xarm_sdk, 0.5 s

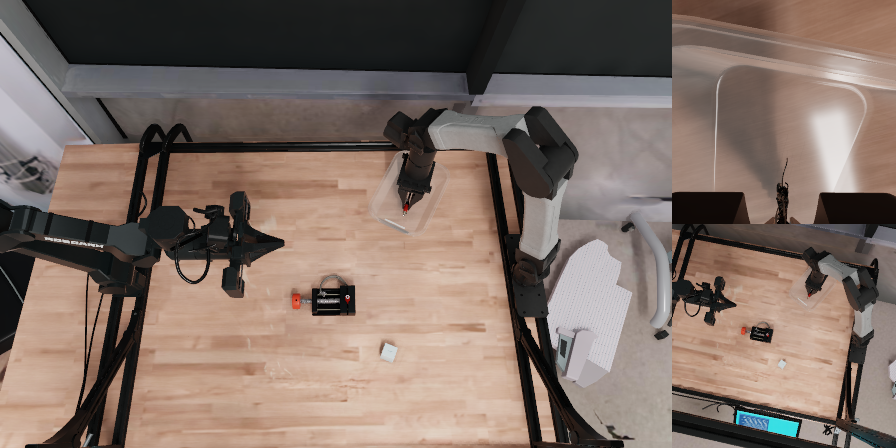R 266 -178 35, 3 9 -100, -95 31 0, 9. Camera 450 315 1068, -1 -40 -92, -100 1 0
arm.set_servo_cartesian([266.5, -177.6, 34.8, 179.8, 5.6, -108.2])
arm.set_gripper_position(103)

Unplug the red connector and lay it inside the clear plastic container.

arm.set_servo_cartesian([266.7, -176.1, 21.6, 180.1, 7.8, -109.7])
arm.set_gripper_position(0)
